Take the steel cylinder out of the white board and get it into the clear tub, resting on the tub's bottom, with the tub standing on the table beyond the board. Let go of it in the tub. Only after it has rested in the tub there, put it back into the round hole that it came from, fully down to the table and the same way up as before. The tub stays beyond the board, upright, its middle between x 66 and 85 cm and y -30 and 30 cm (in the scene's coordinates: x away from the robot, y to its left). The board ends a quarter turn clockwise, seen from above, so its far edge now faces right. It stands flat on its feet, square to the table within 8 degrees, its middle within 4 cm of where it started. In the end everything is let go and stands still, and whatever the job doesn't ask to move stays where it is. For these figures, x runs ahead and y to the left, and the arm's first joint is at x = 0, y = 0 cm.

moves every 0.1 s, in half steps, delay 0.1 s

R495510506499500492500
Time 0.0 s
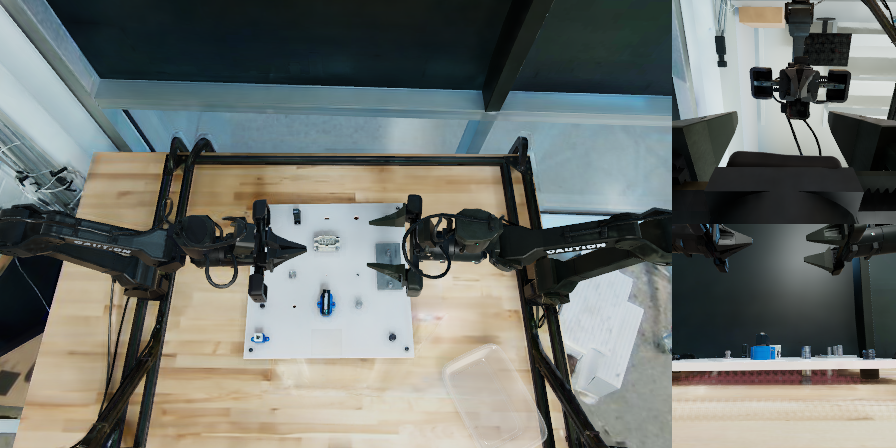C566 R514696326401513505496503400080

R493520513499498486500
R488538521499498474494
R483548526497496466494
R481550530498498464493
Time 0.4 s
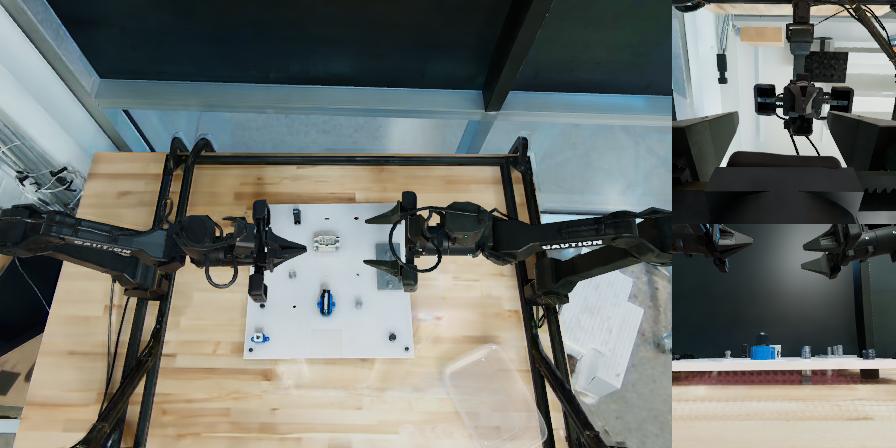C566 R511702330404528504497502400075

R481550530498498464500
R483550528498496464494
R483550530498496462500
R483550530498496462494
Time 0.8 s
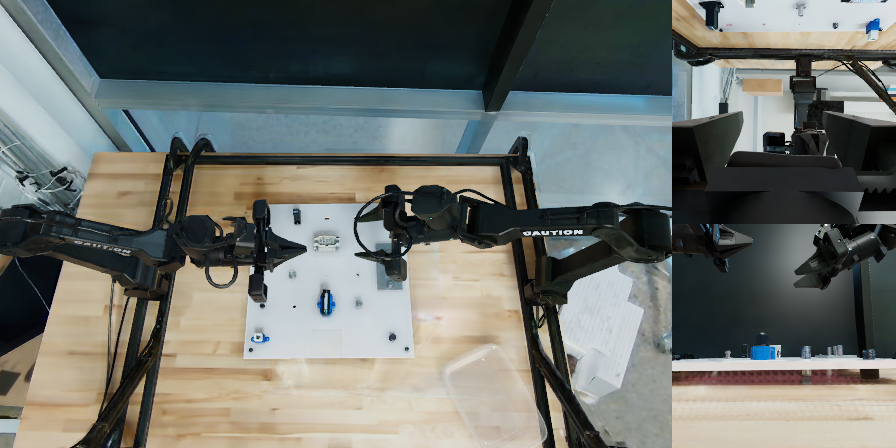C566 R508710335413549501499501400069

R483550530498498464500
R485550529498498464494
R485550529498496464500
R481554530498496462494
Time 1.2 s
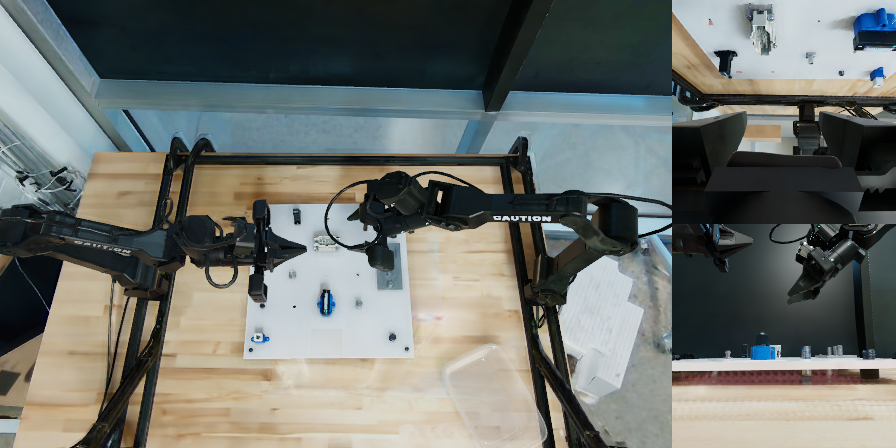C566 R505720341428570499501500400063

R479558530498496462500
R475560528497498470494
R474558519498498478500
R474550513500500482500
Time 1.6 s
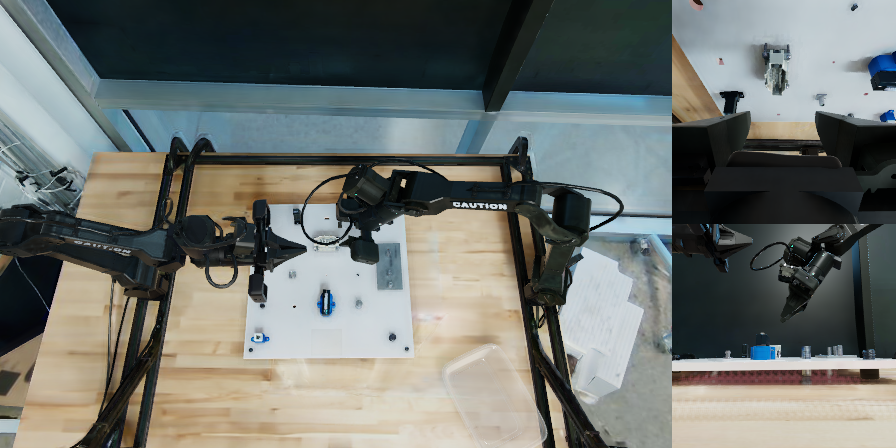C566 R500731347446584496504498400056

R487528509499500490500
R489524505
R486524501
R486524499
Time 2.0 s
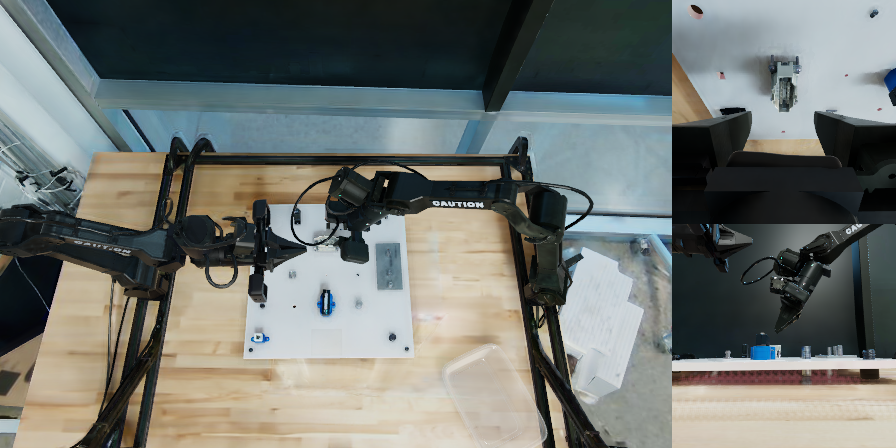C566 R497738349451587496503497400055

R488518499
R490516501
R494514501
R494512501
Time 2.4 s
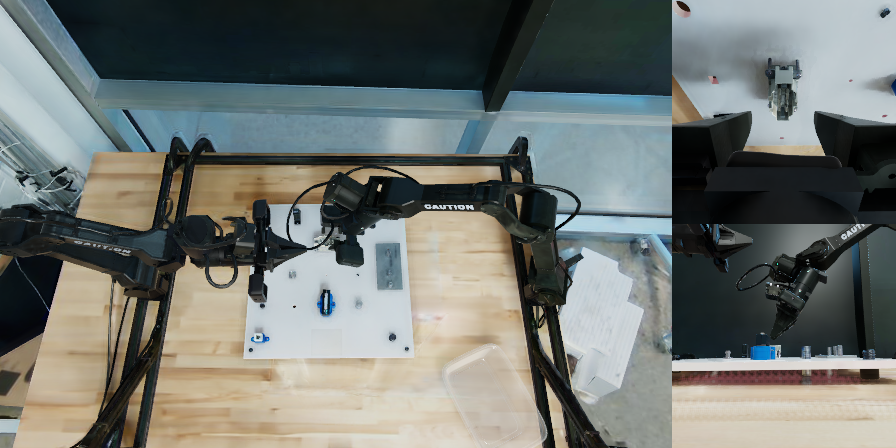C566 R494742349452587496504497400055

R494512501
R494512499
R496510500
R498506500
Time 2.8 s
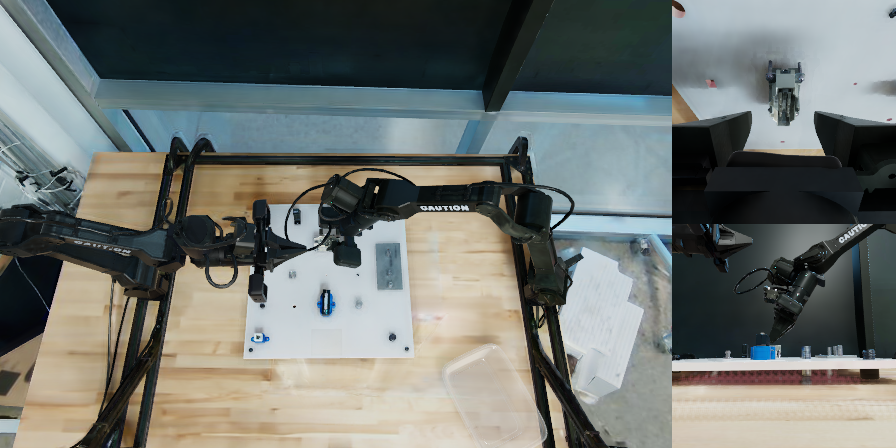C566 R493744349452587496504497400055

hold
hold
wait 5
R496514500
R494528499
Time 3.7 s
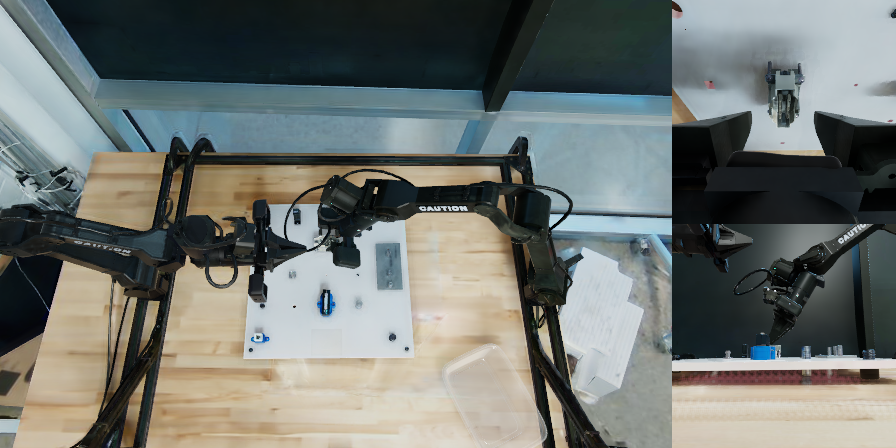C566 R493745349452587496504497400055

R496526500
R496520500
R496518500
R496520500
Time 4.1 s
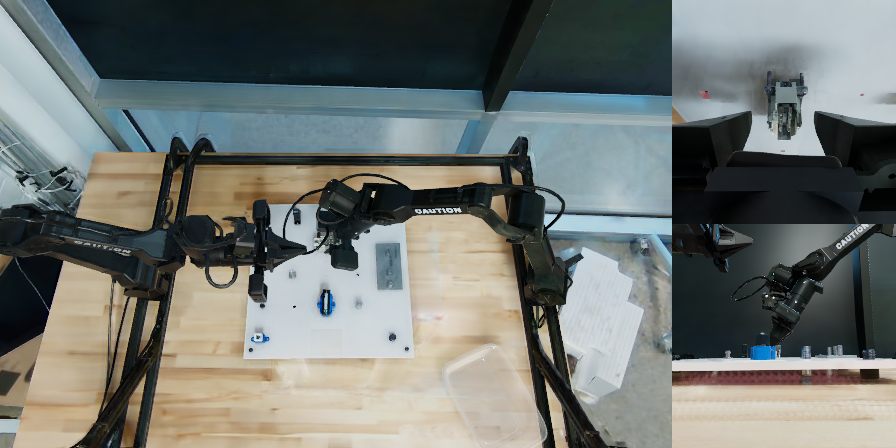C566 R492749349452587496504497400055

R498518500
R496512500
R498510500
R500508500
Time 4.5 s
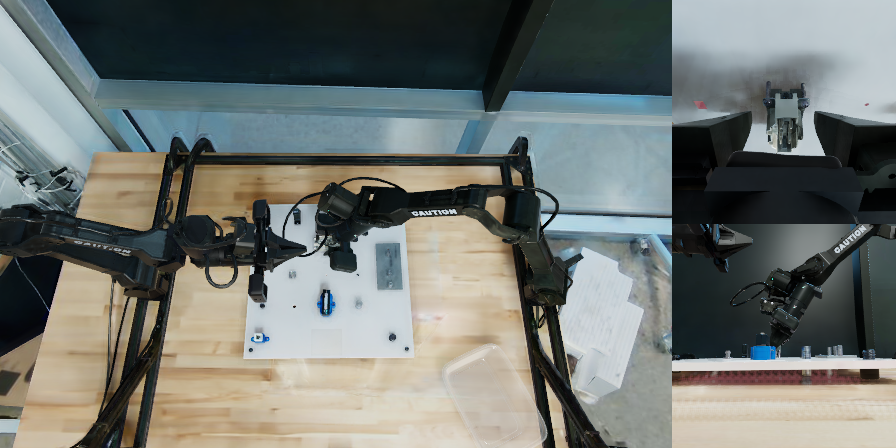C566 R491752349452587496504497400055

R502506500500500498460
R502504500500500498460
R500502500500500500460
R500500500500500500470
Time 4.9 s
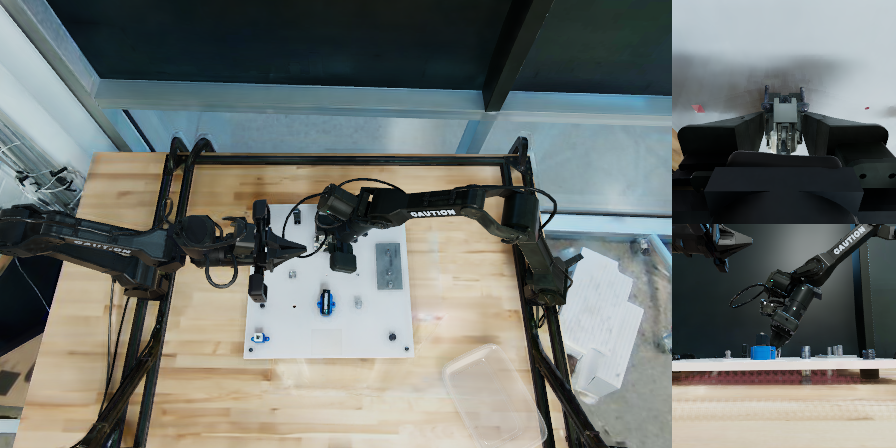C566 R491753349452588496504497400031

R500500498500500500470
R500500500500500500470
R502498500
R500490500
R498490500
R500494500
